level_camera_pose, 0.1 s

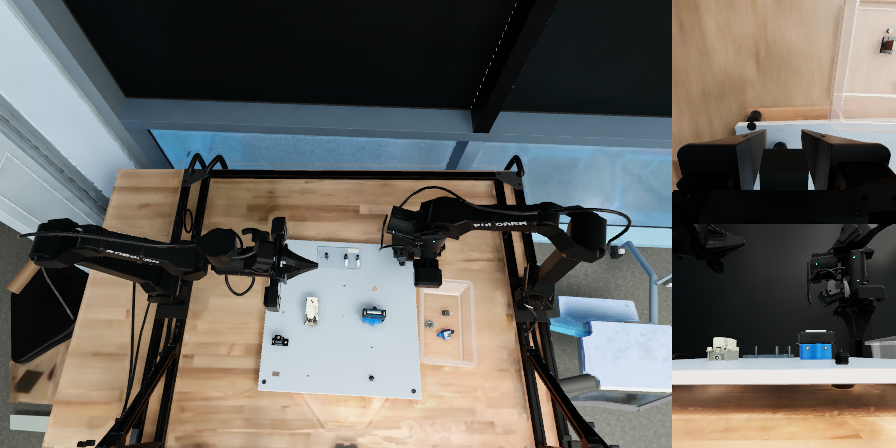R 214 995 367, 0 100 0, -5 0 -100, 30. Camera 1079, 0 91 42, 100 0 0
R554749342500600500495500400030

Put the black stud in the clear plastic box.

R553750343500600500495500400030
